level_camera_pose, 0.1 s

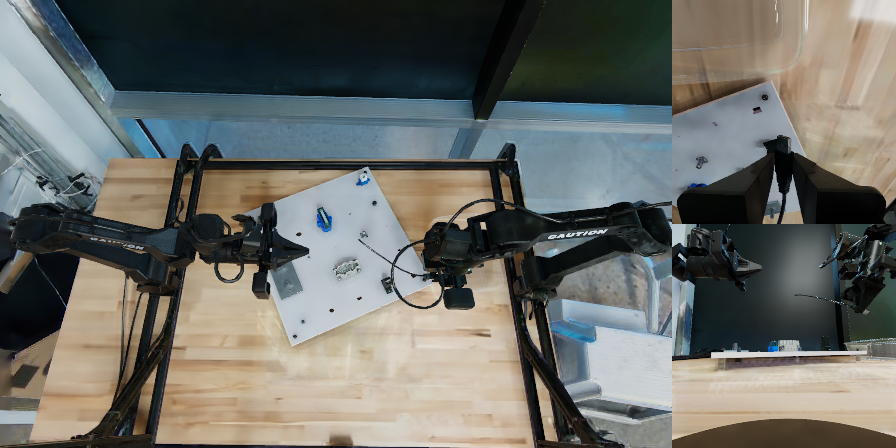R 216 893 286, -31 95 -2, 5 -1 -100, 16. Camera 1038, -1 91 42, 100 1 0
R554723321469595498505499400016

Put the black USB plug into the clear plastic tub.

R566725327470595505482499402000
